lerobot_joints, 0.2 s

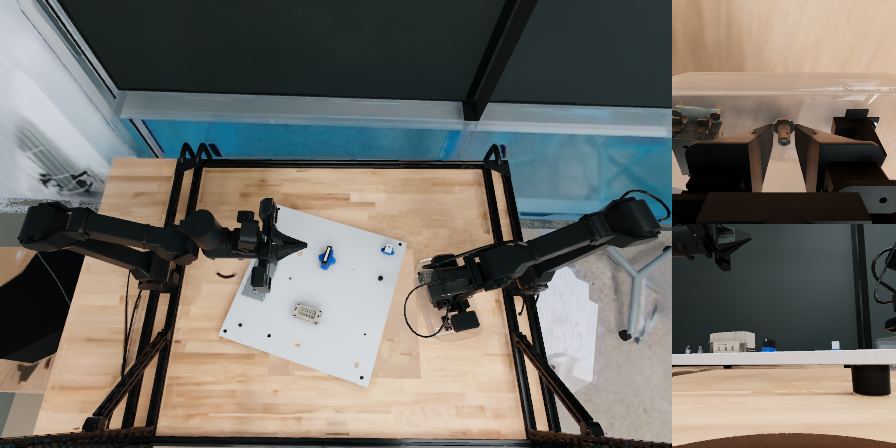R joints 13 69 27 -34 0 0, 203 47 20, 26 6 -97, -23 97 0, 16. Camera 466 308 1027, 1 -42 -91, -100 -2 0
{"j1.pos": 13.0, "j2.pos": 68.5, "j3.pos": 27.3, "j4.pos": -33.7, "j5.pos": -0.1, "j6.pos": -0.3, "grip.pos": 20}

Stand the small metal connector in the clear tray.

{"j1.pos": 13.0, "j2.pos": 68.6, "j3.pos": 27.3, "j4.pos": -33.7, "j5.pos": -0.1, "j6.pos": -0.3, "grip.pos": 0}
